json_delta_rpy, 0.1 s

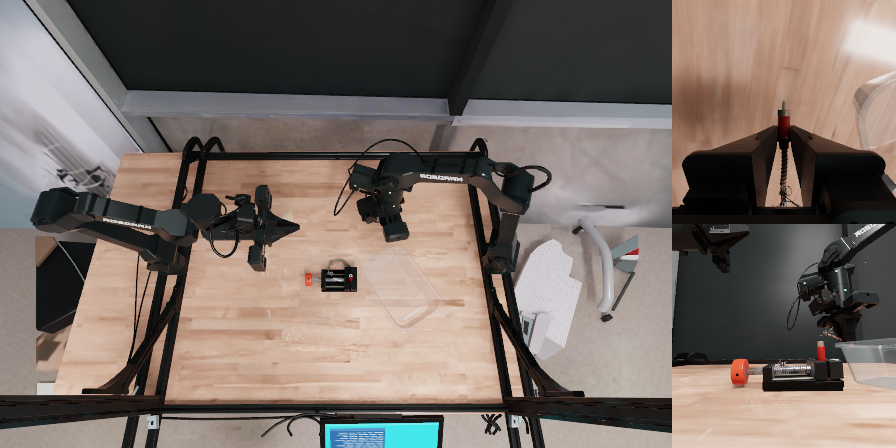R 310 -100 75, -2 10 -99, -19 98 10, 11. Camera 452 344 1028, 0 -42 -91, -100 -1 0

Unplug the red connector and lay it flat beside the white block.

{"arm": {"position": {"x": -5.2, "y": -9.0, "z": -6.7}, "rotation": {"roll": -0.2, "pitch": 3.4, "yaw": -0.8}, "grip": 0.00}}
